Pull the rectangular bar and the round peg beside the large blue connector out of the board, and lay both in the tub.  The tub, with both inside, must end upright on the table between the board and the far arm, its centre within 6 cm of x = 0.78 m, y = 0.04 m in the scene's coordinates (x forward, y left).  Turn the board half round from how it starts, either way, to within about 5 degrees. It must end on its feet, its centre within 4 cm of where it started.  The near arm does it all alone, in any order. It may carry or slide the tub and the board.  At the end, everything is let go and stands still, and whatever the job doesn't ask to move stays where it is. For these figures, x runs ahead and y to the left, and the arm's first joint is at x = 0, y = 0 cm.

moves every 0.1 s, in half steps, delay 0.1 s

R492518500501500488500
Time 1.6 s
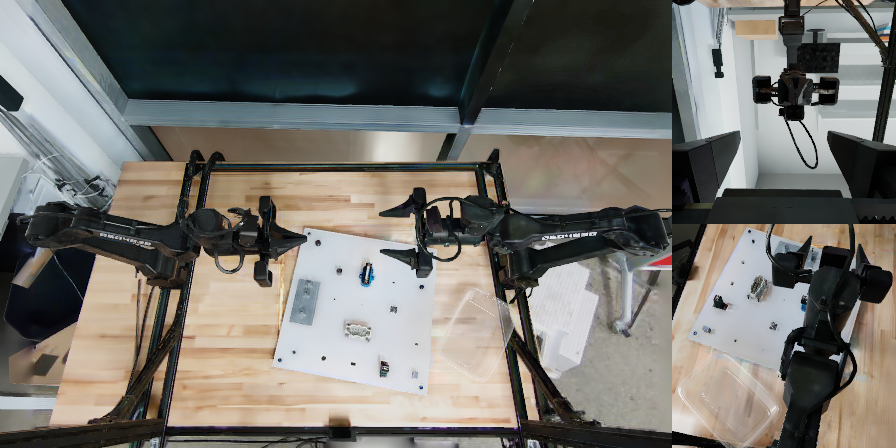C565 R525683333400507500500499400080

R485536500500500477500
R480556499500500467490
R476564498500500461490
R473566499500498459488
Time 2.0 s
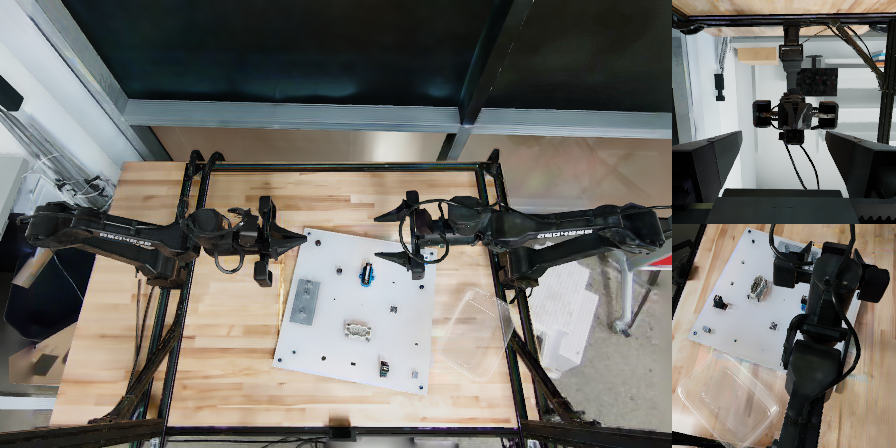C565 R522690333403523500500499400074

R473566499500498459493
R475564500502500459491
R476566498500500459494
R475566500500500459491
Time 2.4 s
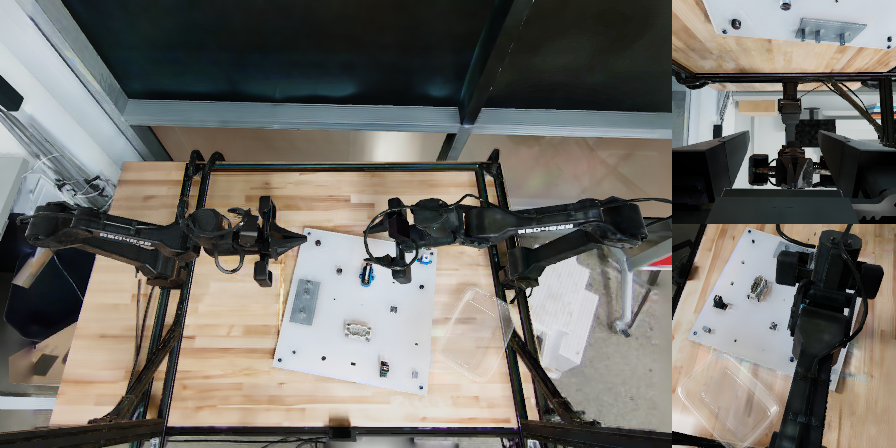C565 R517703332413550500500499400061

R475566500500498459493
R475566500500498459491
R475566500500500459494
R473568499500500459492
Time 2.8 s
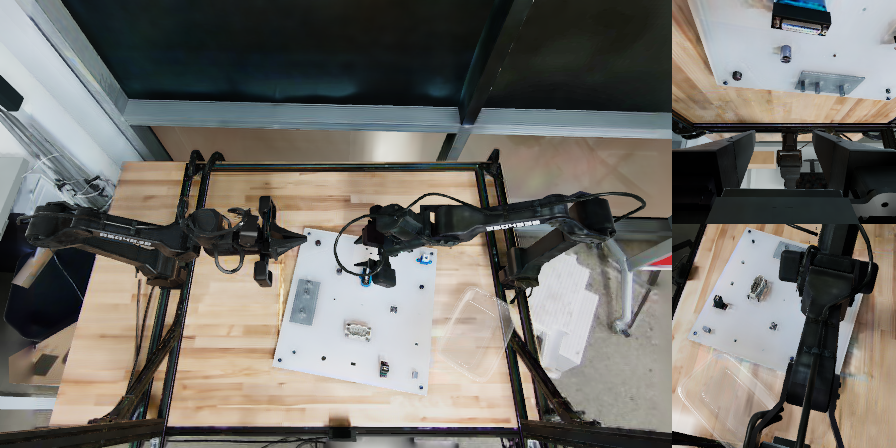C565 R513717332431573499501499400051

R474568498500500459494
R485542500500500475500
R488536499501500482500
R483538502501500480500
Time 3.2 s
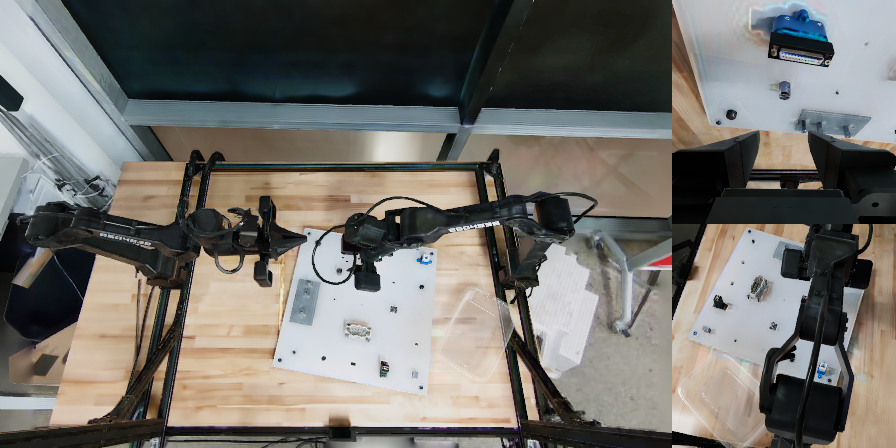C565 R509728332450586499501499400044

R484540500500498477500
R487532501500498484500
R489526501501500488500
R492522500501500490500
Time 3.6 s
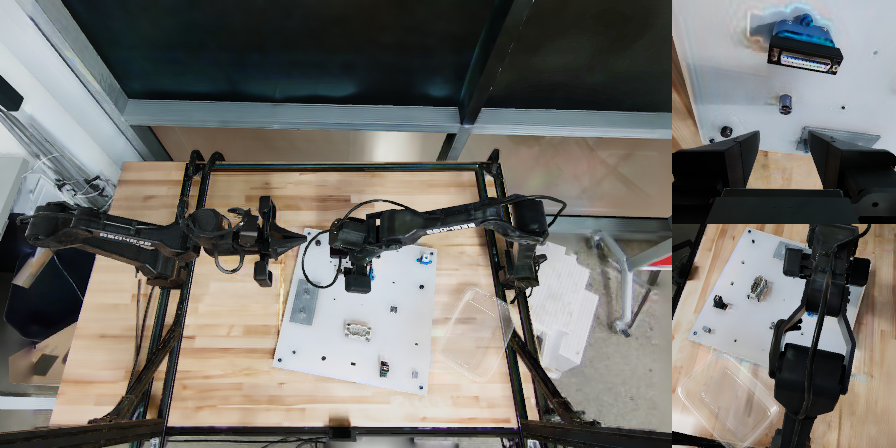C565 R506735332461592499501500400044

R494518500501500490500
R494514500500500492500
R494512500500500494500
R496512499499500496500
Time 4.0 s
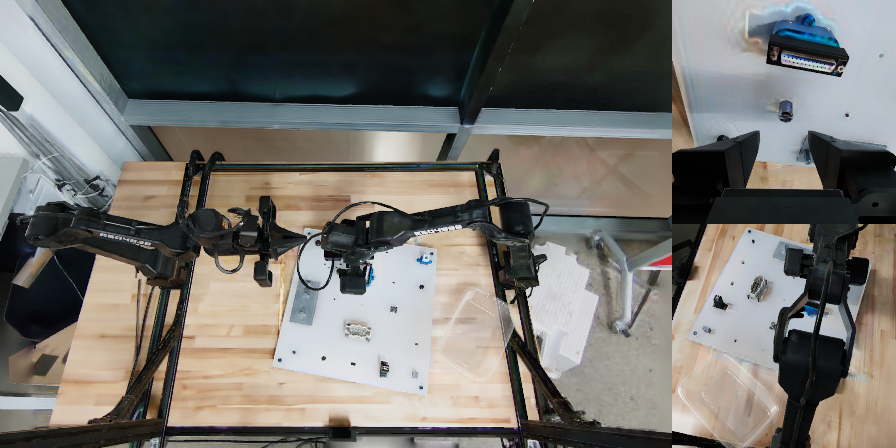C565 R505738332467594499501500400044

R496512499500500494500
R496512501
R498506500
hold
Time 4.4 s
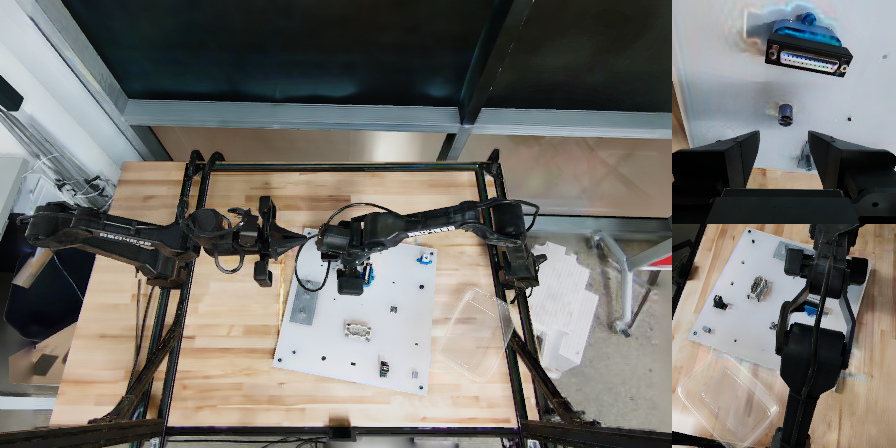C565 R504740332469595499501499400044

hold
hold
R498514500
R494524499
R494528499
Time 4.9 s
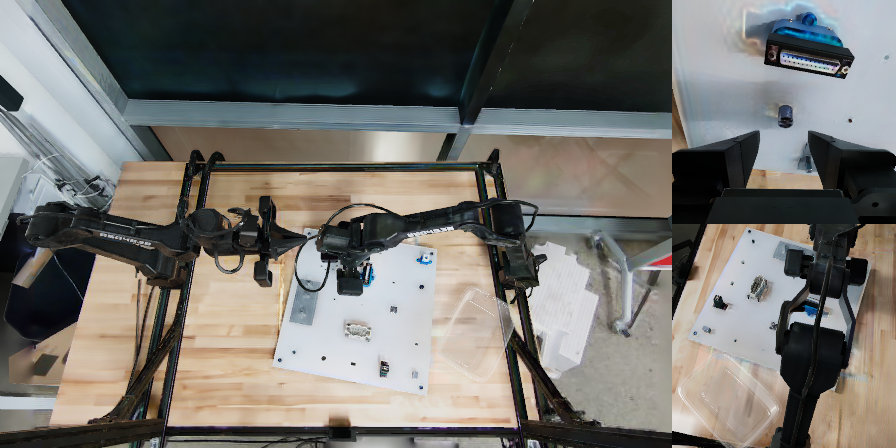C565 R504741332470595499501499400044

R496520499
R498514500
R498514500
R500514500
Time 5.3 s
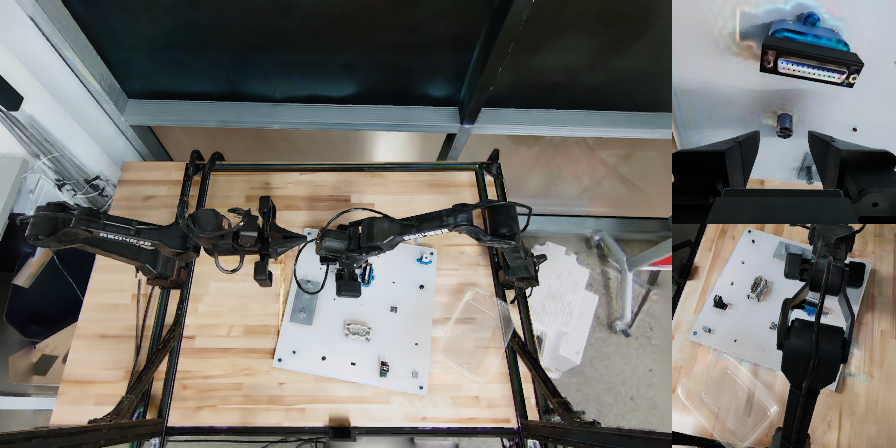C565 R503745332470595499501499400044

R500512500
R498512500
R500514500
R500508500500500498460
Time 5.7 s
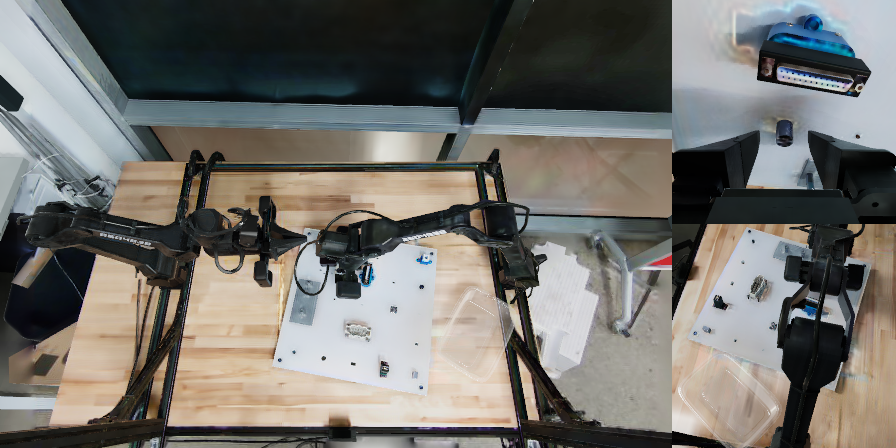C565 R503748332470595499501499400044

R500504500500500498460
R498500500500500500469
R500500500500500500485
R500502498500500500485
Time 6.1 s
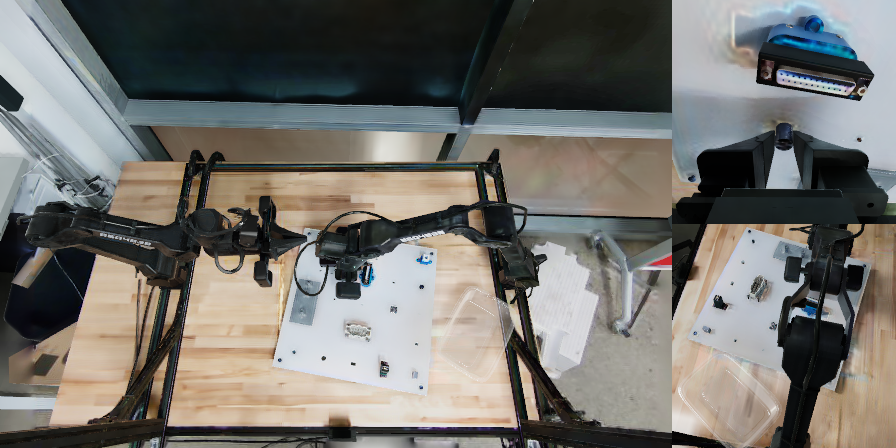C565 R503748332470595499501500400016

R500502500500500500485
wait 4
R500488500
R500476498
R500466500
R498462500
R500460500
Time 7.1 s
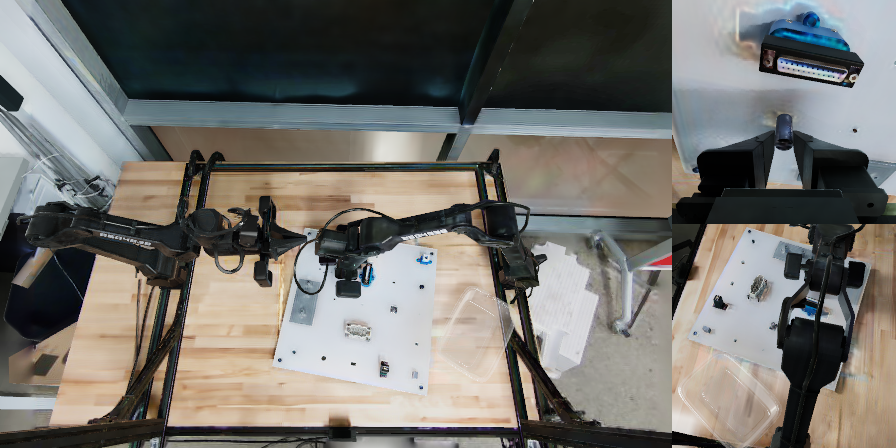C565 R503744332471596499501500400016

R500458500
R500472500
R500488500
hold
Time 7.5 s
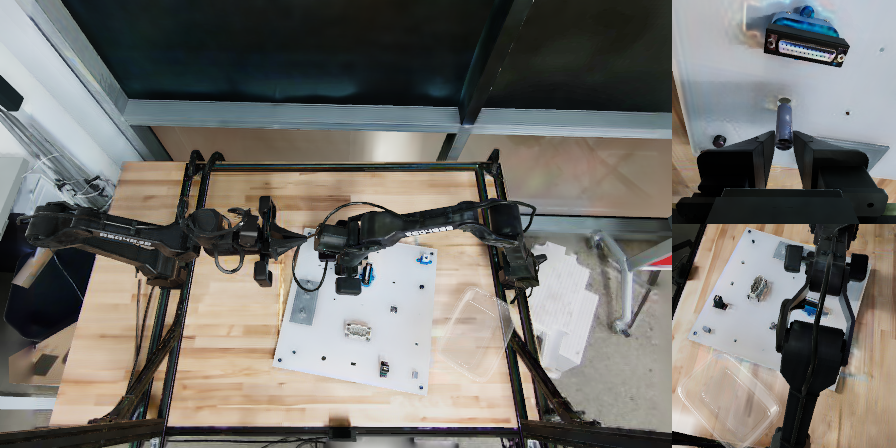C565 R503738332471596499501500400016

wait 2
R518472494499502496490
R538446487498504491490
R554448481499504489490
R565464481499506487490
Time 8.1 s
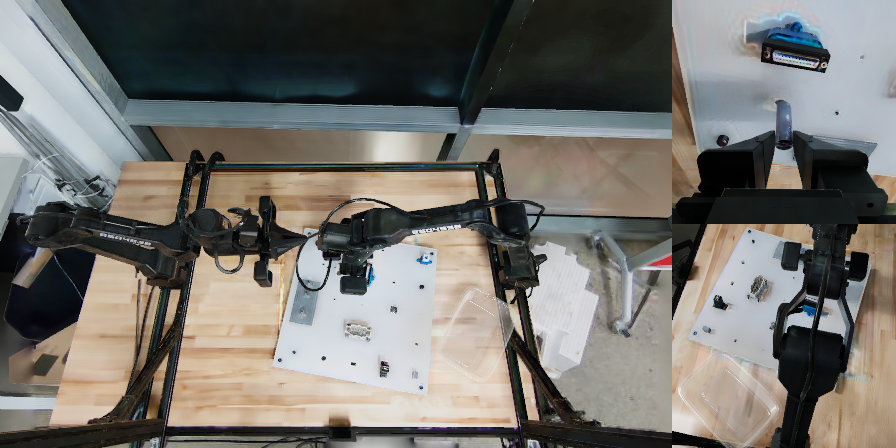C565 R508732330474597499500499400009

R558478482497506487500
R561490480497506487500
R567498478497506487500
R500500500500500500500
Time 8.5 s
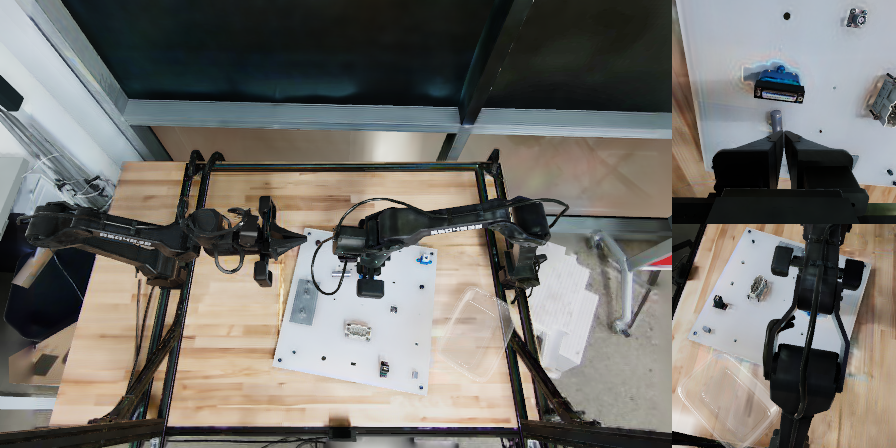C565 R520727327482598499496498400000

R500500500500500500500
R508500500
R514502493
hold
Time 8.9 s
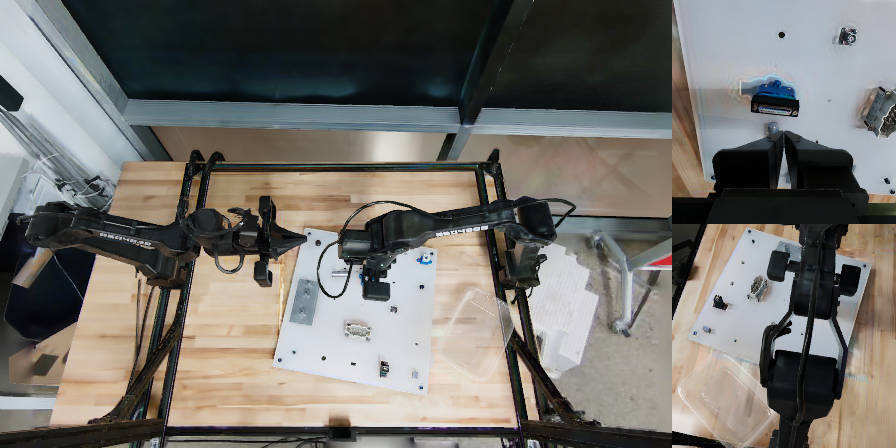C565 R522728326484599499495498400000

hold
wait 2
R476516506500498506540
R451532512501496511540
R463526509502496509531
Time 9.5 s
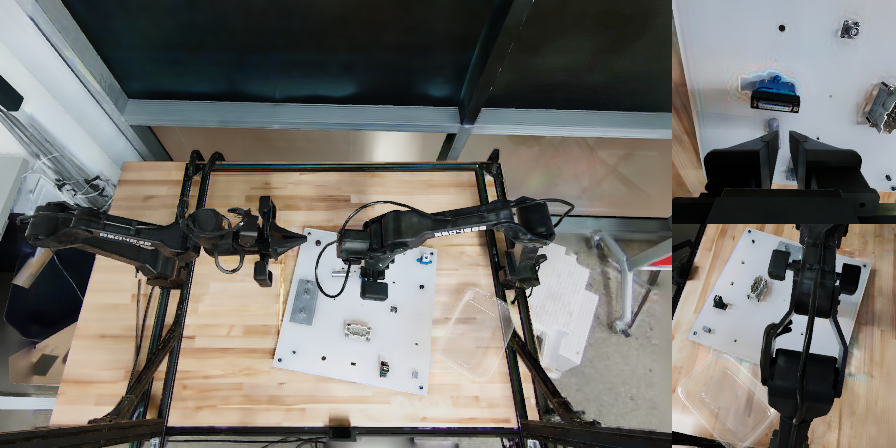C565 R519729326481598499496498400019

R469522507502498507511
R467522506500498506500
R463526507500496508500
R472520505500496506500
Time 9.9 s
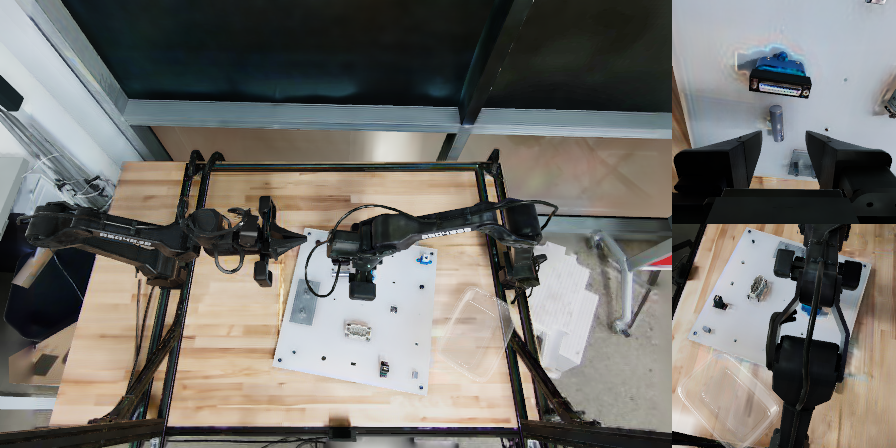C565 R512735328476597499498499400039

R477516502
R481514501501498502500
R485510502
R489510503499500504500
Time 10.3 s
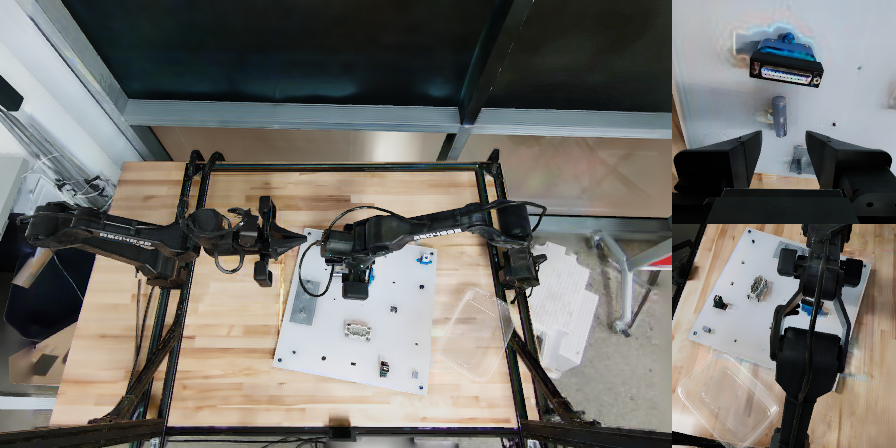C565 R508738329473596499500499400039

R489508501
R491508504500500502500
R489506501501498502500
R489506501
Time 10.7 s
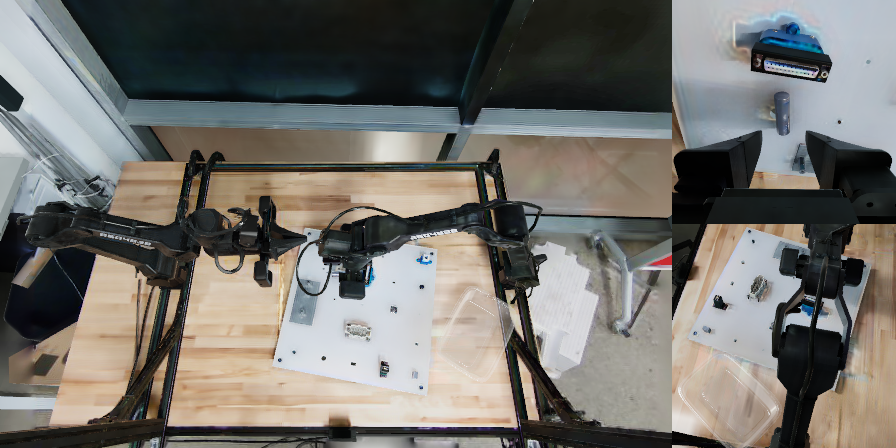C565 R506739330471596500500499400039

R494506500
hold
hold
hold
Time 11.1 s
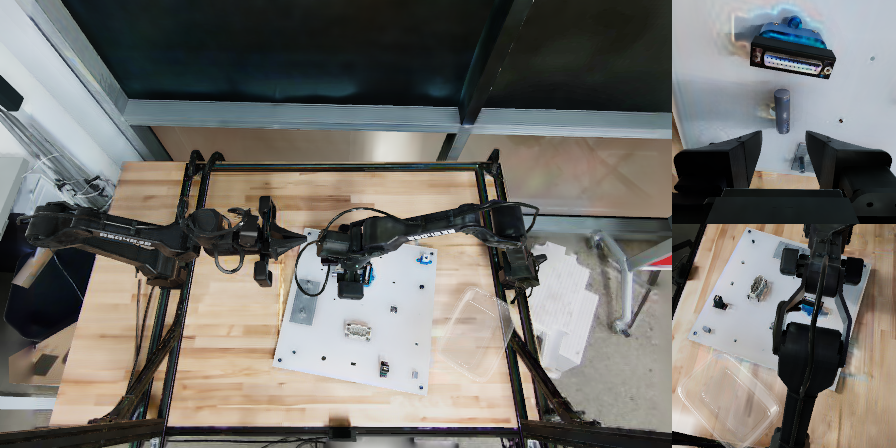C565 R505740330471596500500500400039

R500516500
R500528500
R500530500
R500522500
R500512500
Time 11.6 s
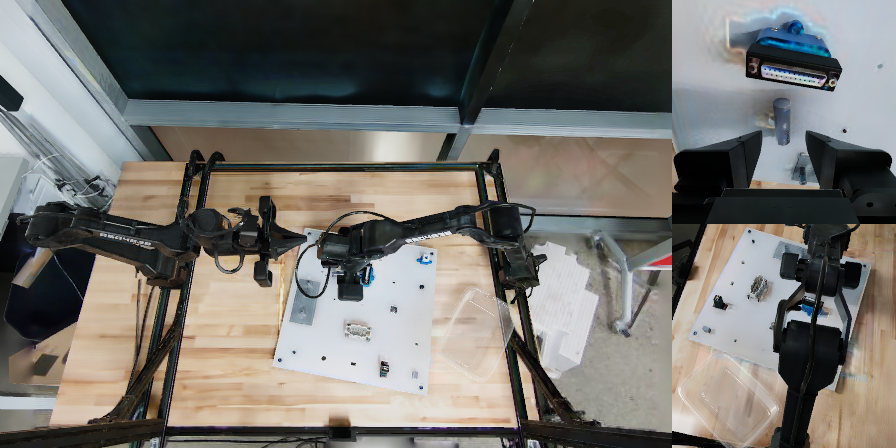C565 R505744330471596500500500400039

R500512500
R500514498
R500514500
R500512500
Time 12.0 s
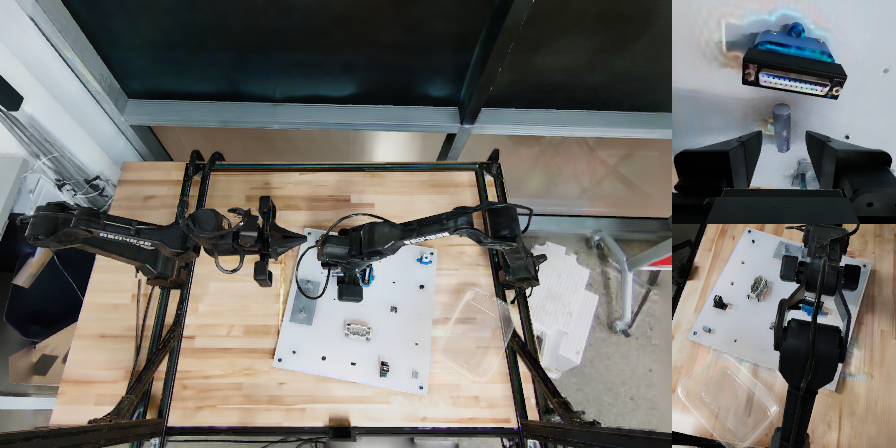C565 R505747330471596500500500400039

R500512500
R502514500
R502510500500500500460
R500504498500500500460
